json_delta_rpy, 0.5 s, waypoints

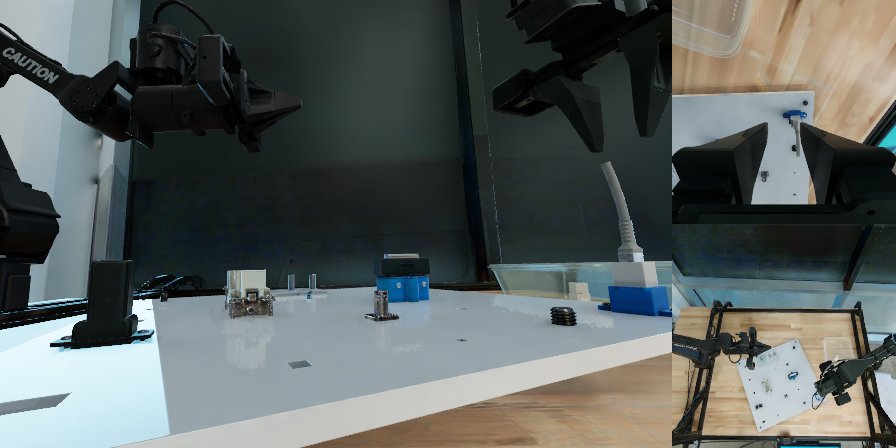R 255 139 168, 0 1 -100, -37 93 1, 29. Camera 485 385 64, 1 -99 14, -100 -2 -2

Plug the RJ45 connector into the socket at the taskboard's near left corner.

{"arm": {"position": {"x": -19.5, "y": -18.7, "z": 6.1}, "rotation": {"roll": 0.3, "pitch": 0.2, "yaw": 0.0}, "grip": 0.38}}
